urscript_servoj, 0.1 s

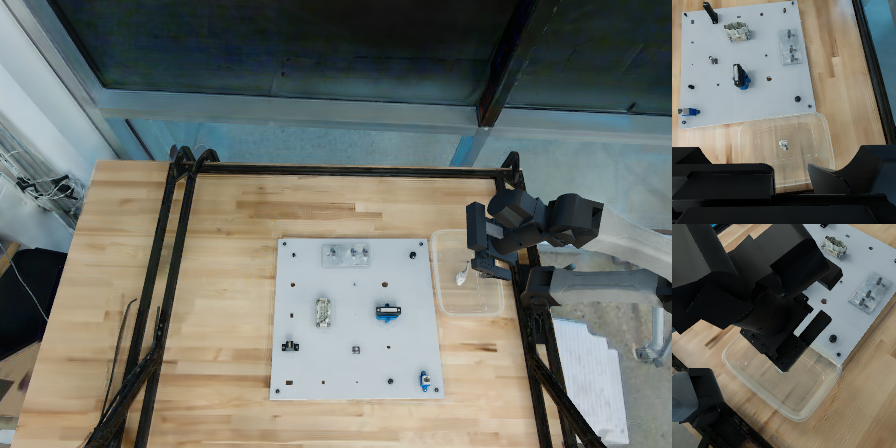R joints -23 51 53 -66 -8 -16, 156 -54 150, 45 -4 -89, -9 -100 0, 74. Camera 499 298 1039, -1 -44 -90, -100 -1 2
servoj([-0.4000, 0.8884, 0.9323, -1.1604, -0.1369, -0.2777])
rq_move(0)

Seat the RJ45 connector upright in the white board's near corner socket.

servoj([-0.3912, 0.8826, 0.9229, -1.1430, -0.1285, -0.2659])
